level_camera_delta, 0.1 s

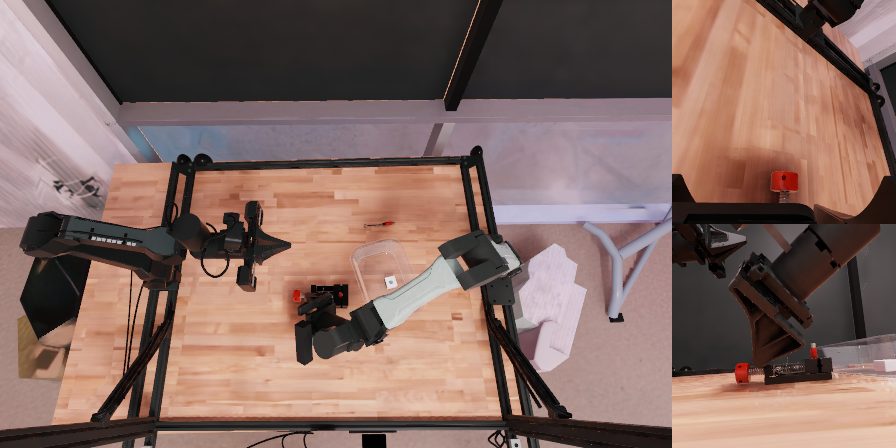R -62 1009 222, -76 51 41, -3 -65 76, 55. Camera 1062, 1 91 41, 100 -1 0

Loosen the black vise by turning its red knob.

R493502501500500500484
